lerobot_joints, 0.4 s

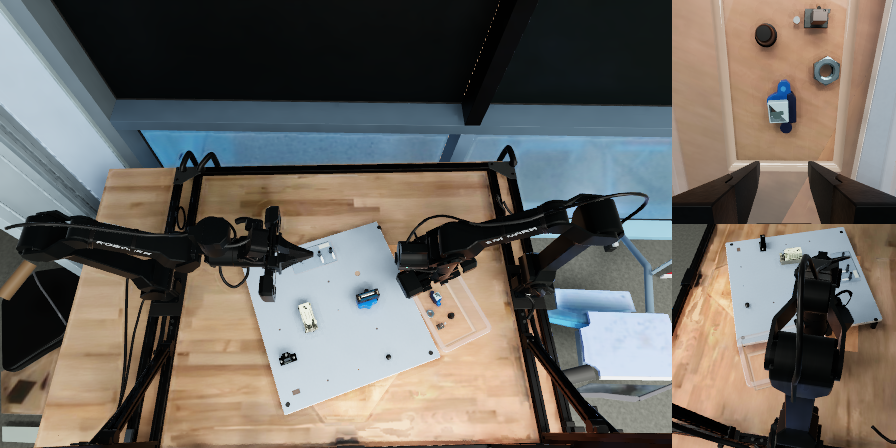R joints -1 90 52 -53 1 65, 243 -6 47, -1 -1 -100, 91 40 -2, 35. Camera 482 327 1047, 0 -44 -90, -100 1 0
{"j1.pos": -1.3, "j2.pos": 89.8, "j3.pos": 51.5, "j4.pos": -52.7, "j5.pos": 0.9, "j6.pos": 64.9, "grip.pos": 43}

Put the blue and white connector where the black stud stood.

{"j1.pos": 2.0, "j2.pos": 88.3, "j3.pos": 49.7, "j4.pos": -52.4, "j5.pos": 0.8, "j6.pos": 68.1, "grip.pos": 45}
